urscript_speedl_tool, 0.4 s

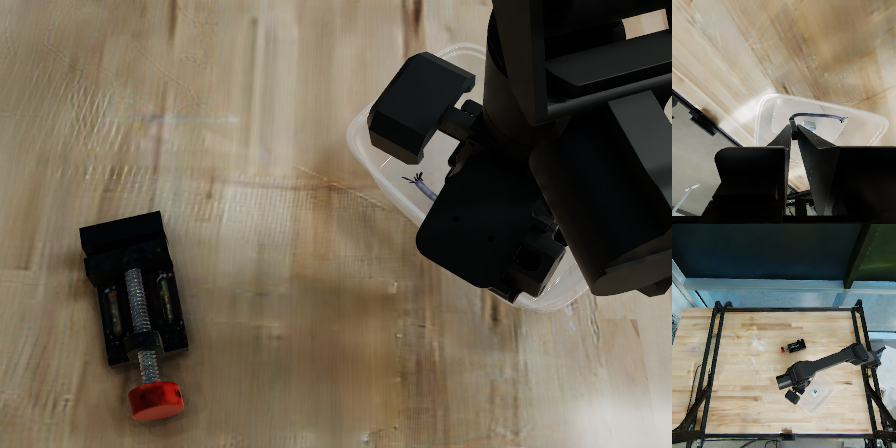R 123 448 246, 15 99 8, -81 7 58, 5. Camera 556, 1 88 47, 100 -1 0

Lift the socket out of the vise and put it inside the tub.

speedl(in_tool([0.006, 0.001, 0.055, -0.07, -0.05, 0.01]), a=5)
rq_move(255)
